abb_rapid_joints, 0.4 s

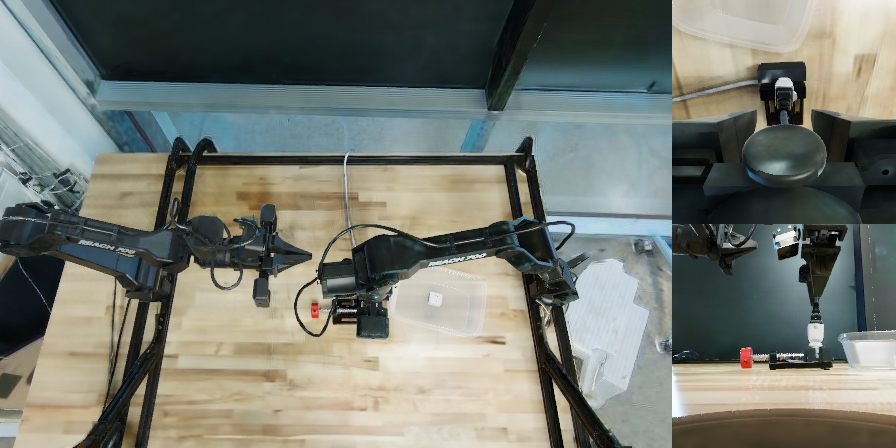R joints 8 122 112 -78 1 10, 414 51 130, 5 -1 -100, 4 100 -1, 48. Camera 467 295 1034, 2 -42 -91, -100 -2 -2
MoveAbsJ [7.5,121.5,111.7,-78.0,1.2,9.6], vmax, fine, tool0;
g_MoveTo 47.9;

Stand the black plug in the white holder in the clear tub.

MoveAbsJ [7.4,122.1,111.6,-78.0,1.0,9.5], vmax, fine, tool0;
g_MoveTo 41.8;
